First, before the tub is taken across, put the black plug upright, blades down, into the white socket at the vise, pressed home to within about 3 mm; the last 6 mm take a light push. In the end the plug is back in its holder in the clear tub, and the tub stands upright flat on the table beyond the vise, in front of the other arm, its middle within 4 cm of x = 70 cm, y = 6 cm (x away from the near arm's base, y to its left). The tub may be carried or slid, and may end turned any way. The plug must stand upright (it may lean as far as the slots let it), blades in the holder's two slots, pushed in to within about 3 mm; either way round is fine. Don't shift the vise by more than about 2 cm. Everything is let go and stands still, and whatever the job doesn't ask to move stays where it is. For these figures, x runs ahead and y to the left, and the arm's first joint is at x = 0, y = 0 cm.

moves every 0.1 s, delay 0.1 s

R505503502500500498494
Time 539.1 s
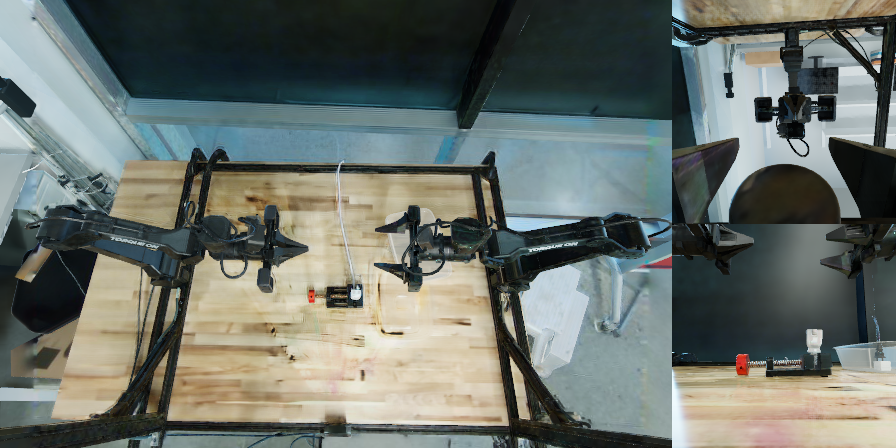C566 R525694320401509506494495400080

R510505504500500496494
R520510508500500492489
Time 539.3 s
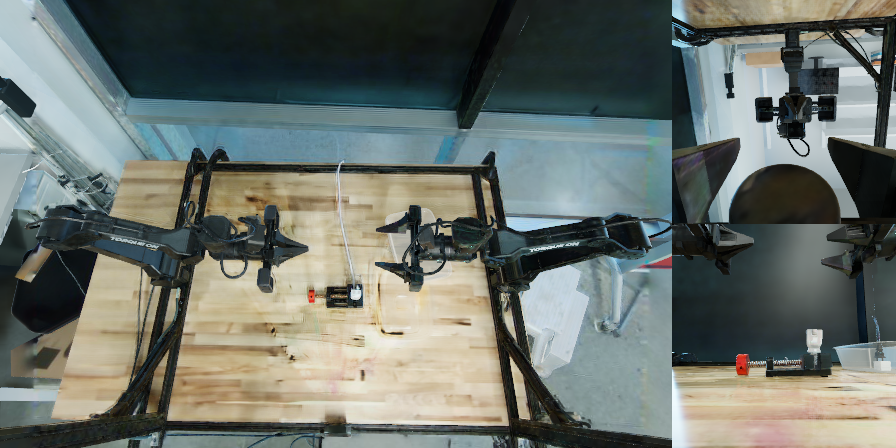C566 R527695321401511506493495400075

R528515511501499488492
R532517512501498487489
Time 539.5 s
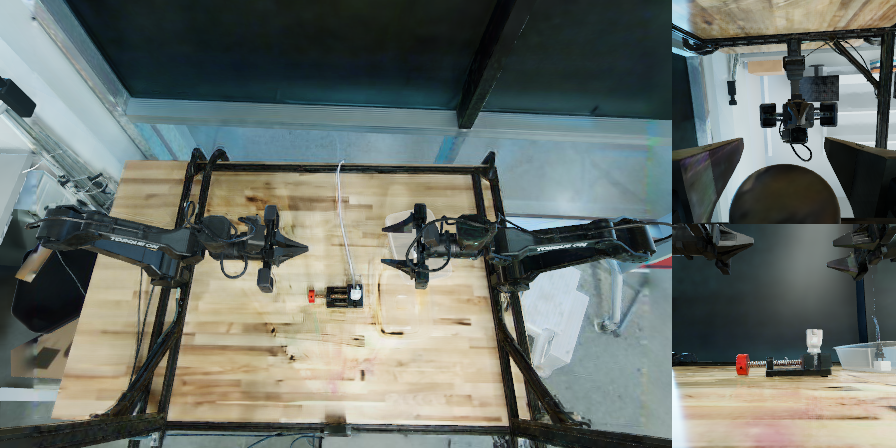C566 R532698323402519506493495400068

R532517512500498487492
R528515510500499488495
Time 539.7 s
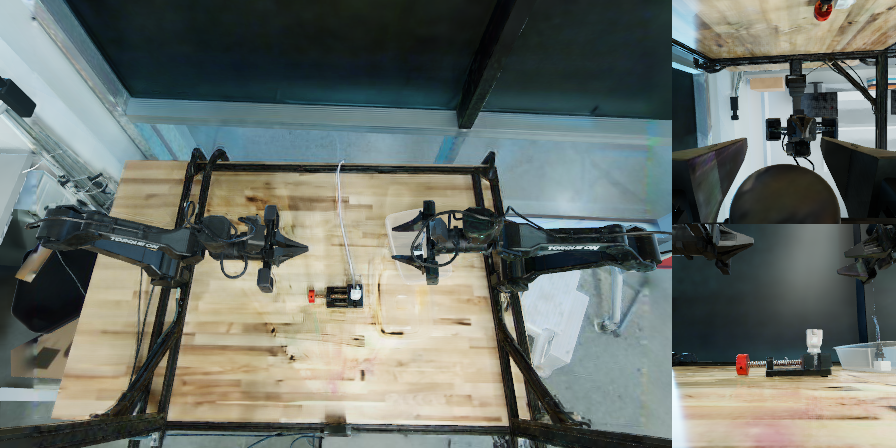C566 R539701325404527505494496400061

R529514510500499488493
R531515511501499488493
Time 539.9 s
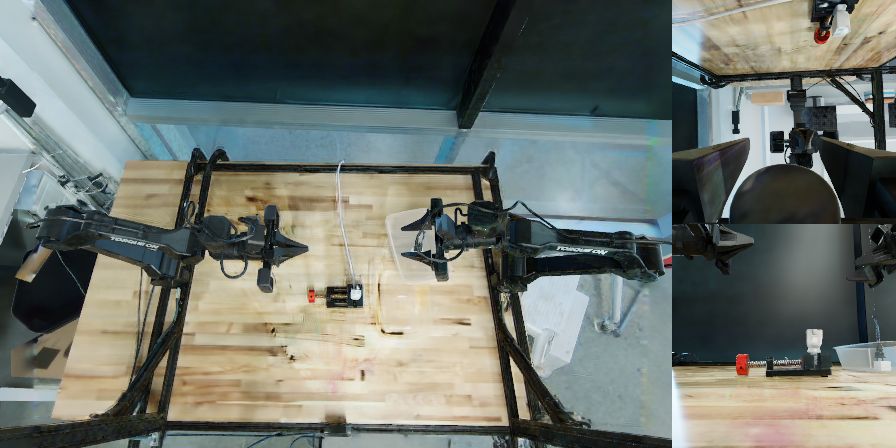C566 R544704328407535505494496400058

R529514511501499489500
R529515510501499489492
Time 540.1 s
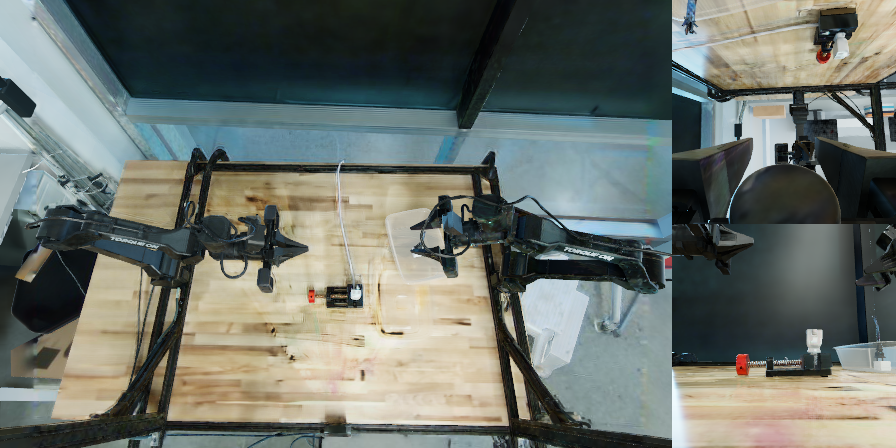C566 R550707330410543504494497400054

R530515511500499488493
R529514511500499488500
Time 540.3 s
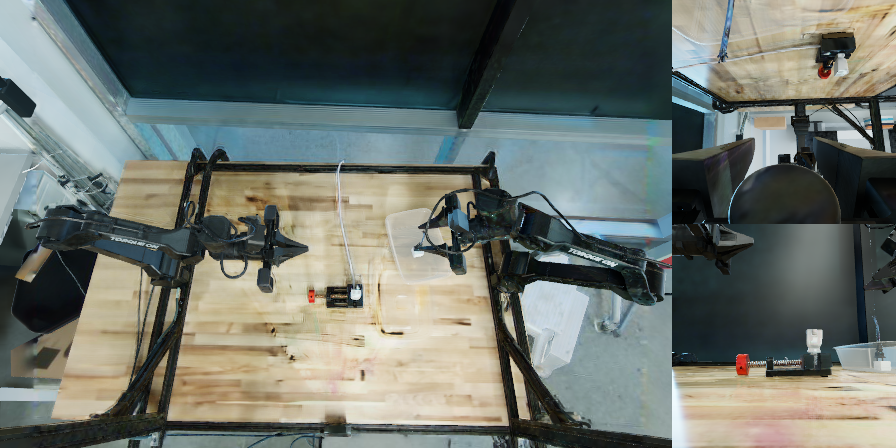C566 R556709332414550503494497400048

R529514510500498488493
R531515511501498488493
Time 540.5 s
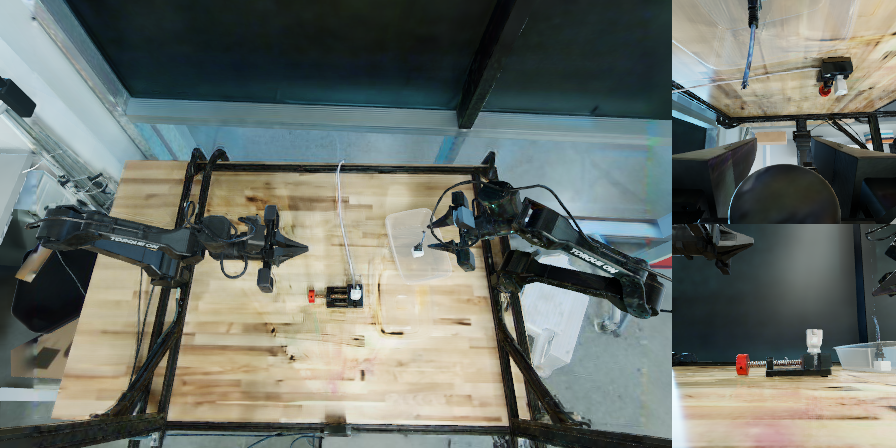C566 R562712334418557503495497400045

R529514510501499489500
R527517510500499488500
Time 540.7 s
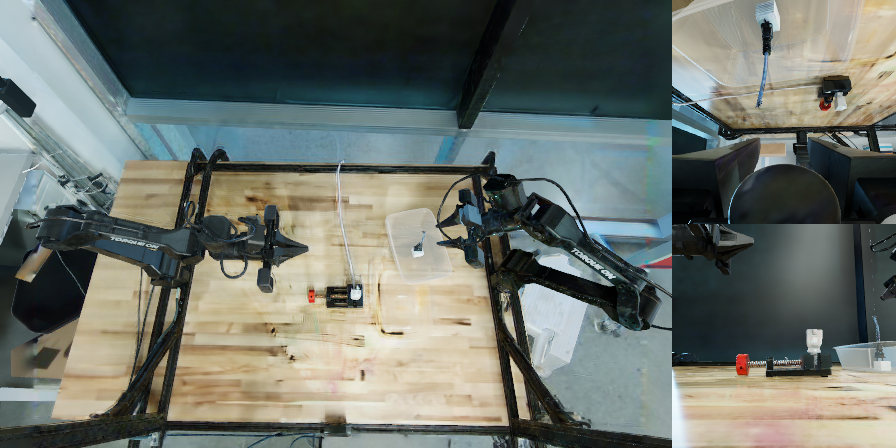C566 R568714336422563503496499400041

R527520511500499488500
R518514508500499492500
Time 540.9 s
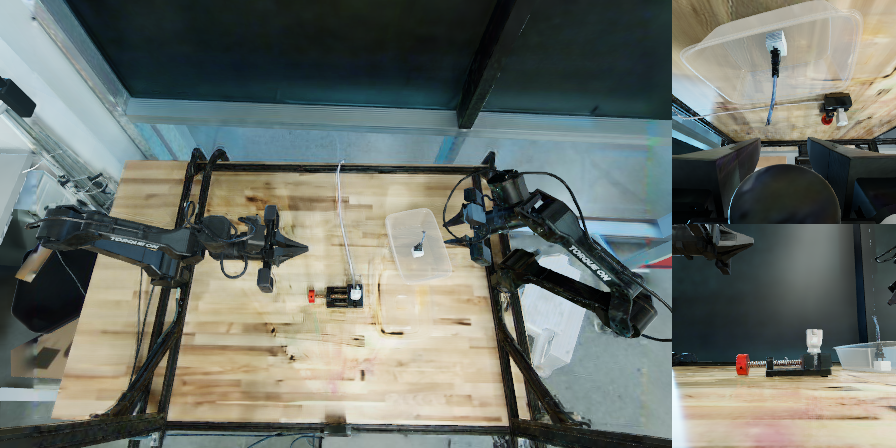C566 R574718338428569502496499400041

R507516505501499495500
R502523504500499495500
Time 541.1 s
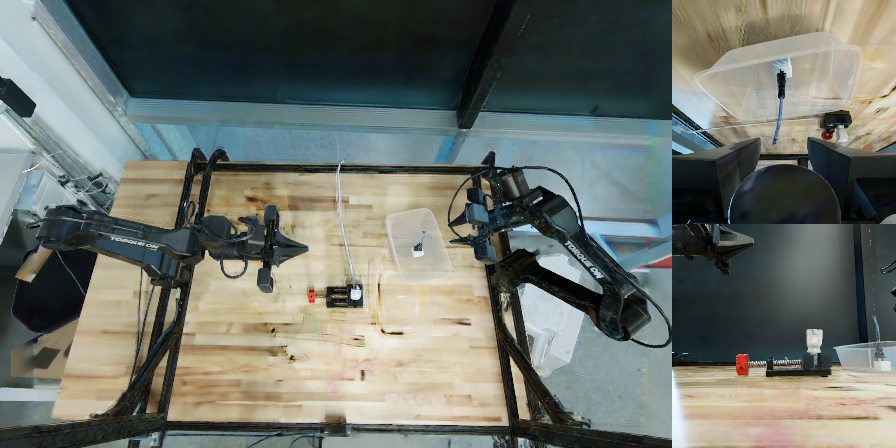C566 R575720339430572502497499400041

R496528503500500496495
R490524501500500498495
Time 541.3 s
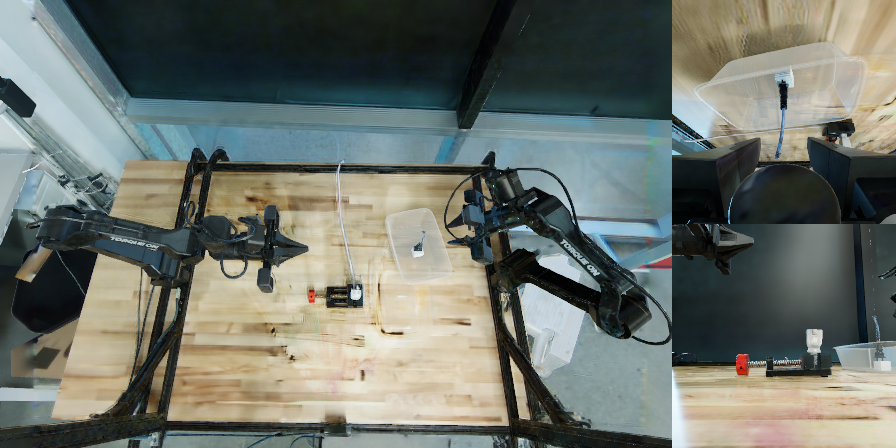C566 R575726340433574501498500400040

R488519500
R494510501
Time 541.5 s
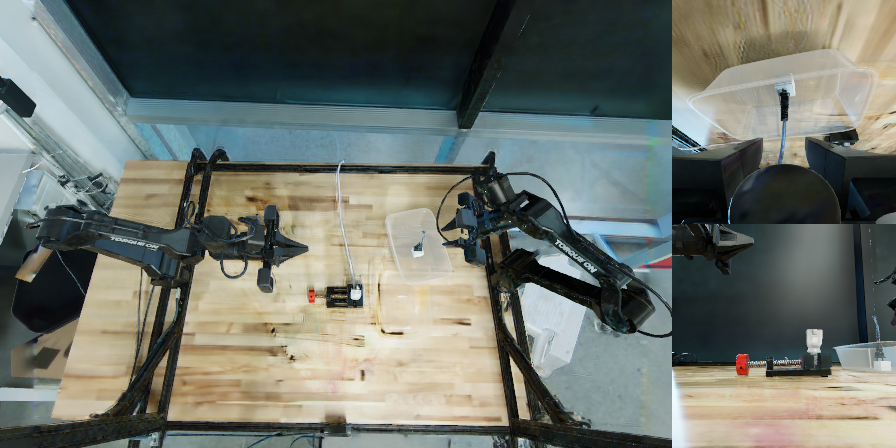C566 R572730340433574501497499400037

R496509500
R495509500
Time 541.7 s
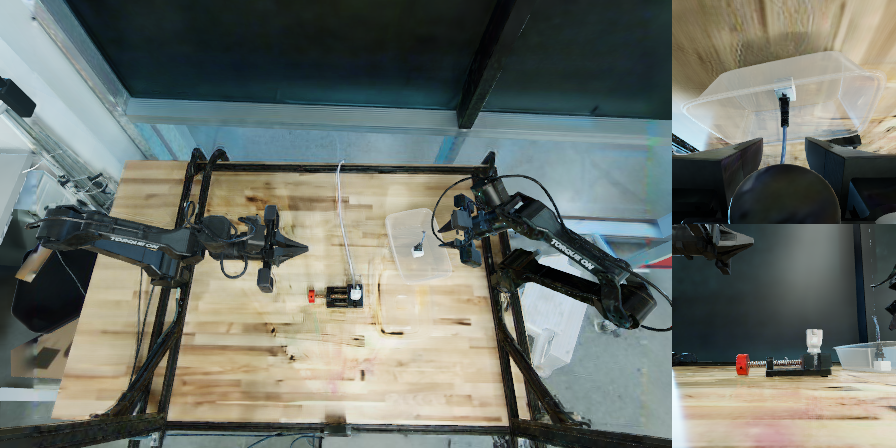C566 R572732340434575501497498400037

R494510500
R495508500
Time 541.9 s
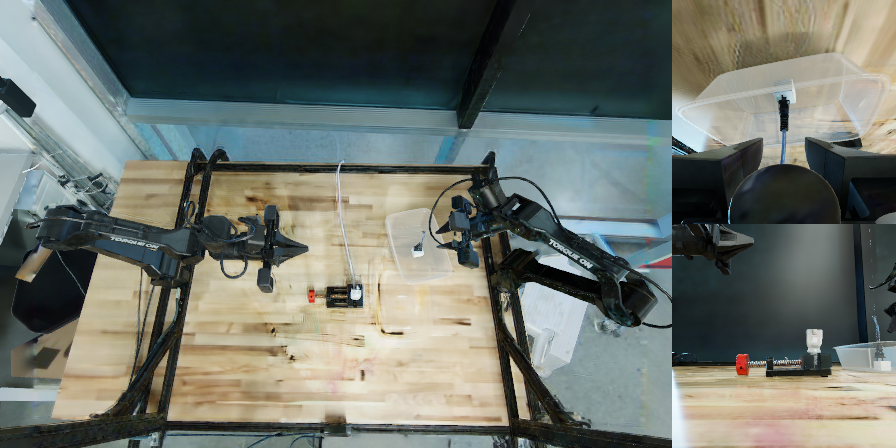C566 R571734340434575501497498400037

R497507500
R498505500
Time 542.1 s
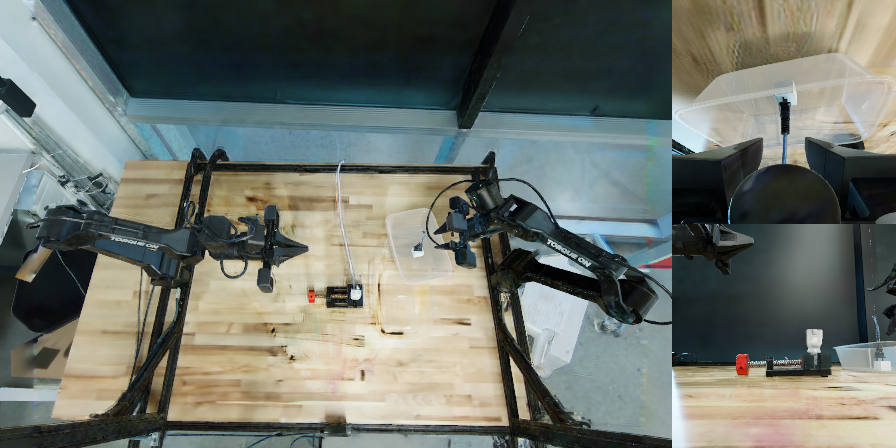C566 R570735340434575501497499400037

R498505500
R497506499
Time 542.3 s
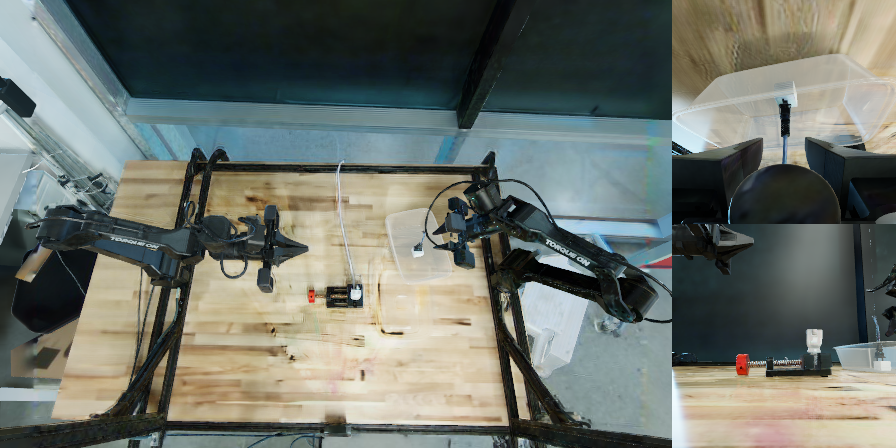C566 R569736340434575501497499400037

R497505499
R498503500
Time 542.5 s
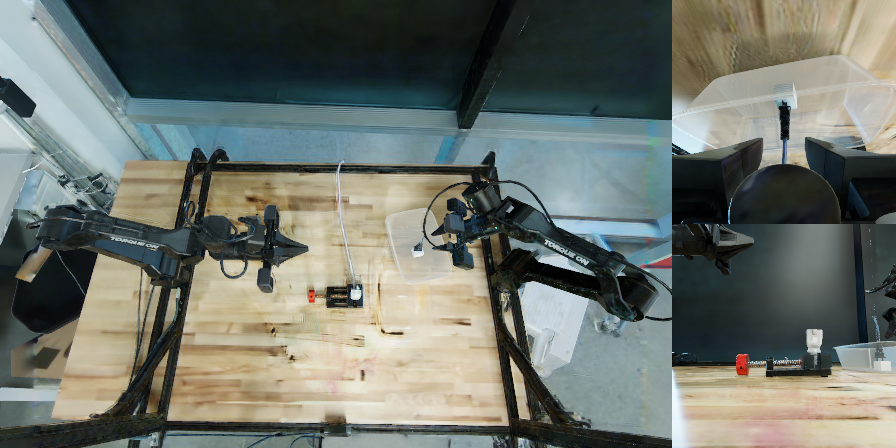C566 R569737340434575501497499400037

R499502500
hold
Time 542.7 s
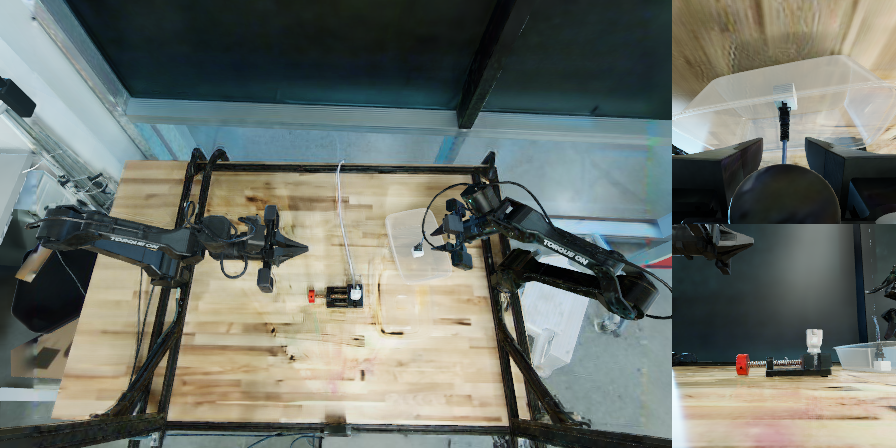C566 R568738340434575501497499400037

hold
hold
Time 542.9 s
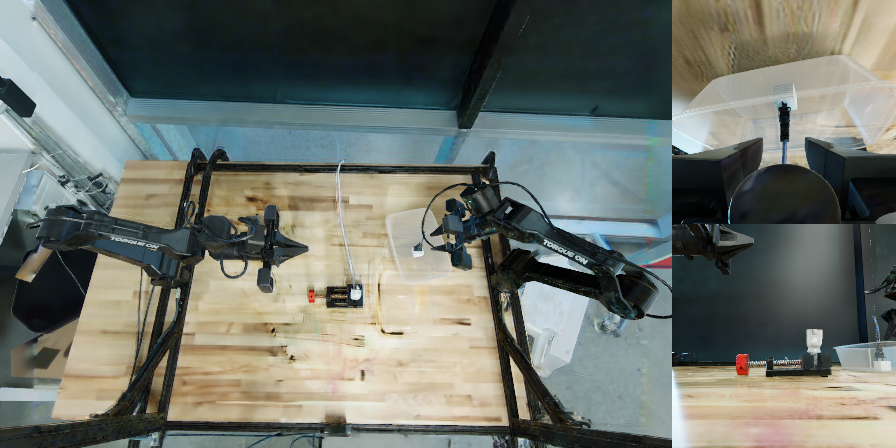C566 R568738340434575501497499400037

hold
R498503500
R496505501
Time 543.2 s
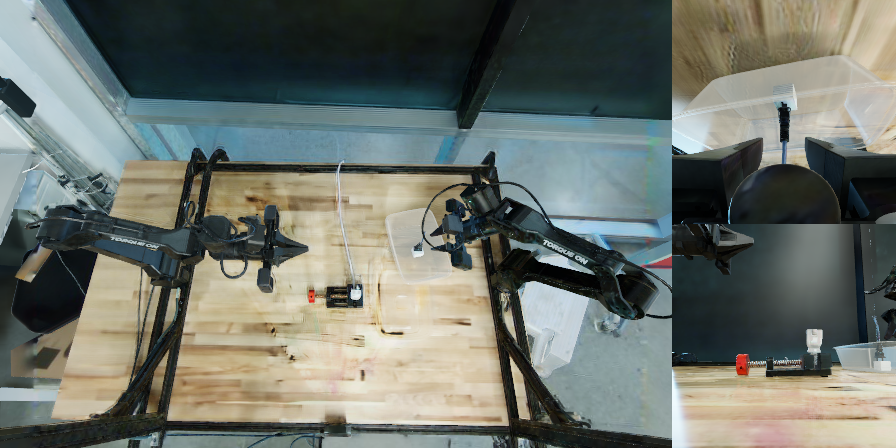C566 R568738340434575501497499400037

R492509500
R489511500500499500500
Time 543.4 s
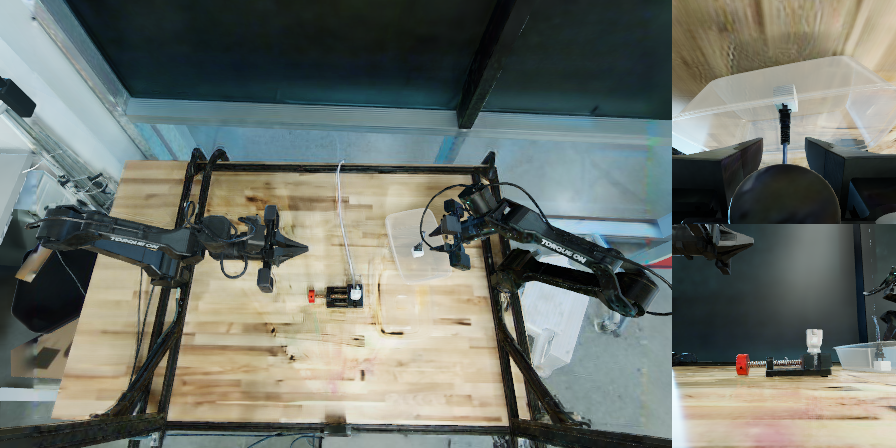C566 R567740340434575501497499400037

R492508500
R493507500
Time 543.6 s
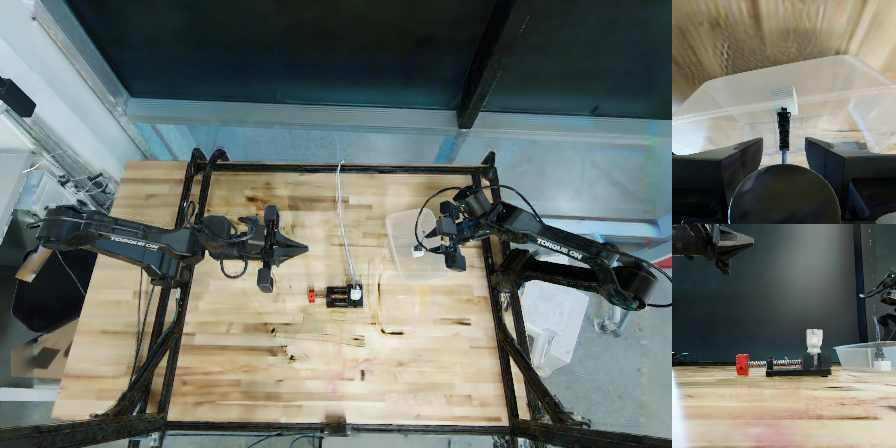C566 R565742340434575500498499400037

R492508499
R492508499
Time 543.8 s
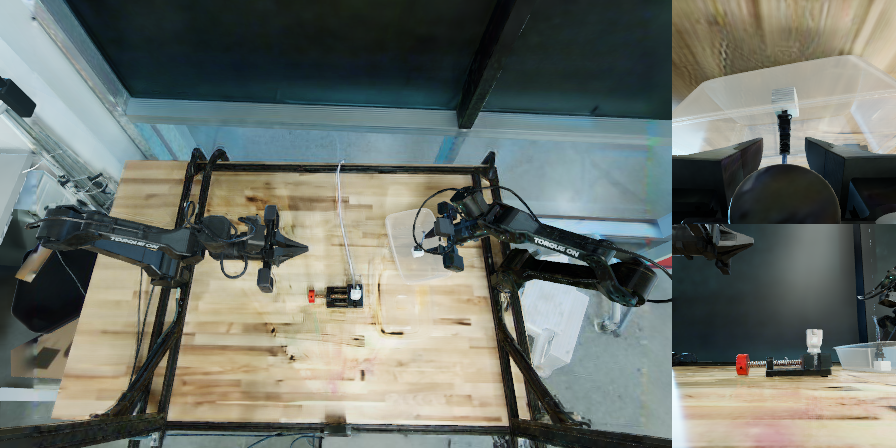C566 R563743340434575500498499400037

R494506500
R497504500
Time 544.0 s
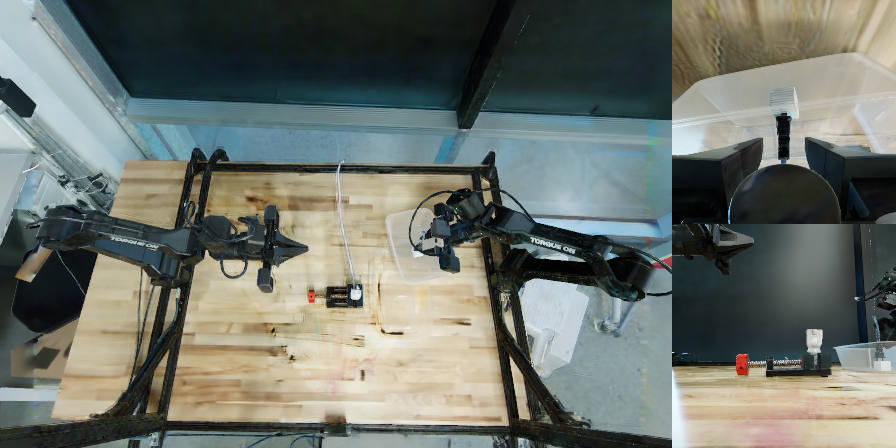C566 R562745340434575500498499400037

R497503500
R496503500
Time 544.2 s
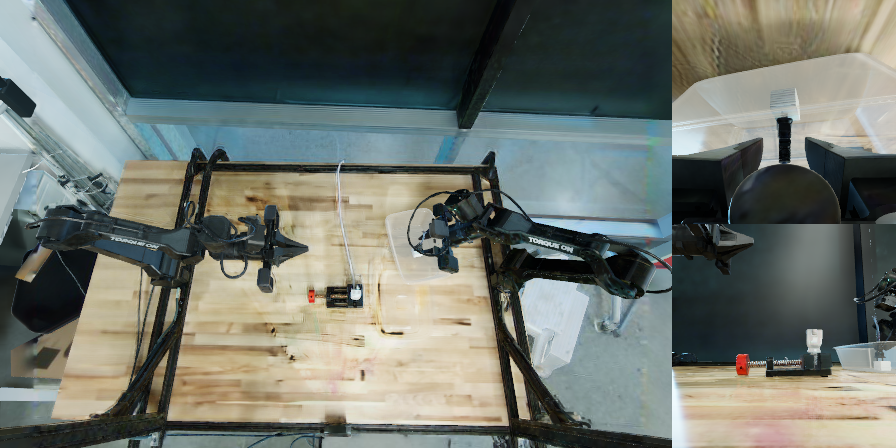C566 R562745340434575500498499400037

R496504500
R496504500
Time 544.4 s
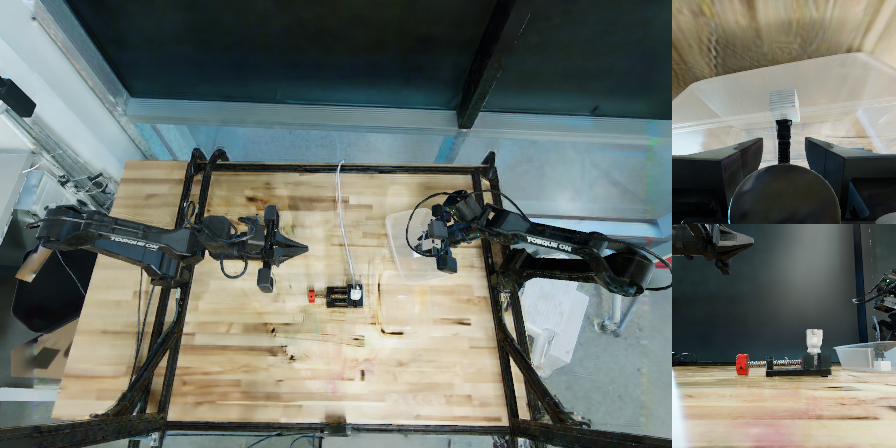C566 R561746340434575500498499400037

R497503500
R498503500
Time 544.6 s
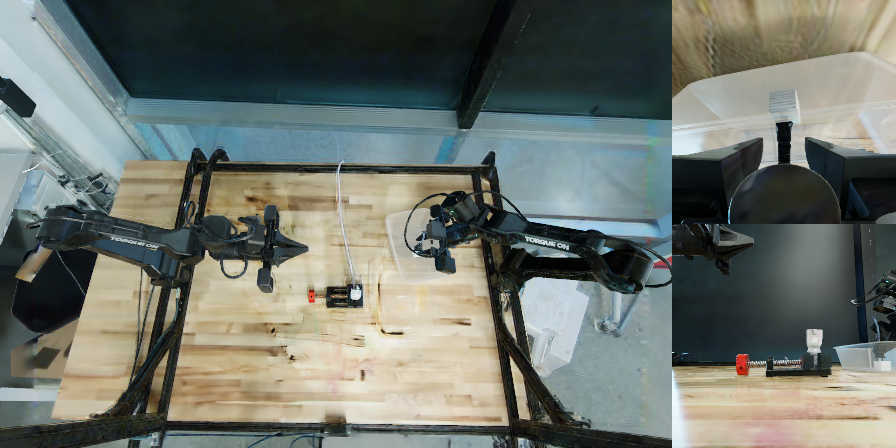C566 R560747340434575500498499400037

R499501500500499500463
R500500500500499500463
